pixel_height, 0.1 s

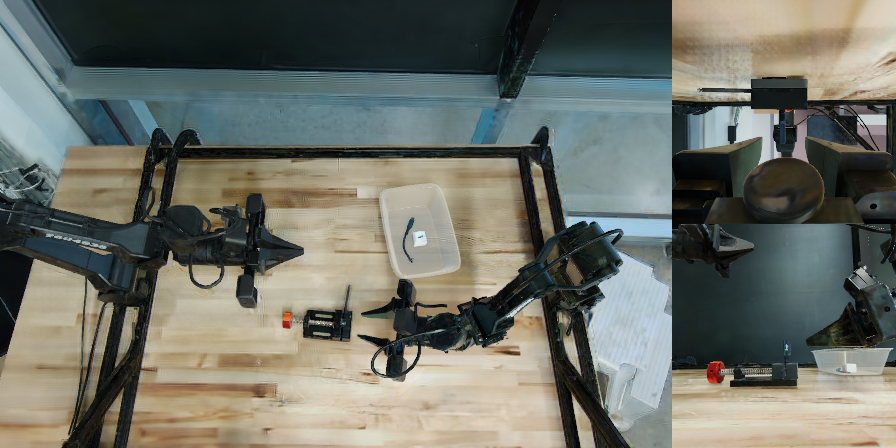R 40 975 238, -94 31 18, -19 0 -98, 40. Camera 1042, -2 90 43, 100 2 0

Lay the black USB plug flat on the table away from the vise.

R364325065500500500499
